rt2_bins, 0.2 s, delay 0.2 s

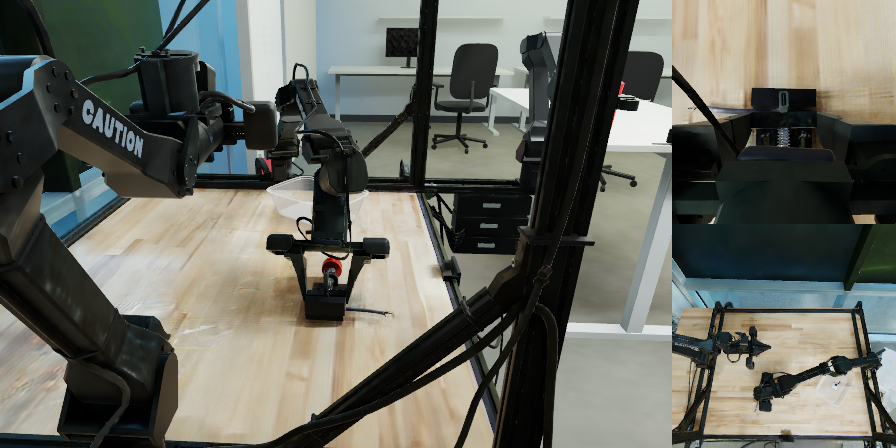R 608 154 30, 56 -2 -83, -3 -100 1, 59. Camera 1237 191 414, -92 -3 -39, -4 100 0

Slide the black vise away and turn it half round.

0 128 128 128 128 128 128 85
